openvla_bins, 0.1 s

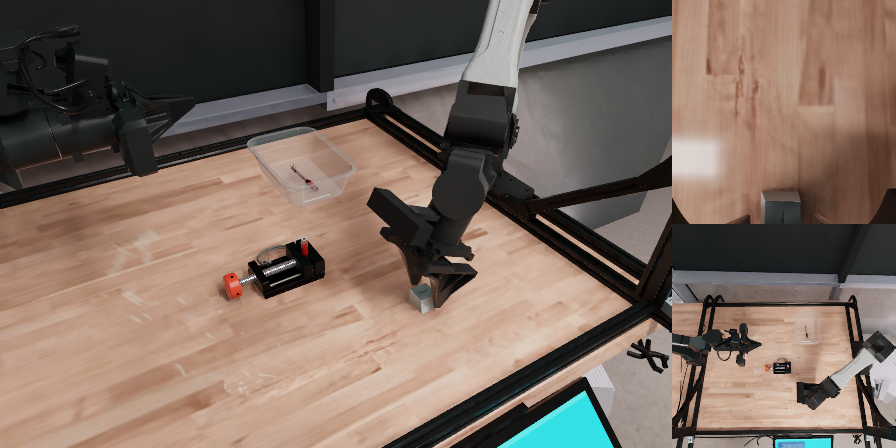R 132 92 754, -39 84 37, -50 -53 68, 49. Camera 541, 1 -81 -59

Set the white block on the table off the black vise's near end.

128 128 128 128 128 128 170
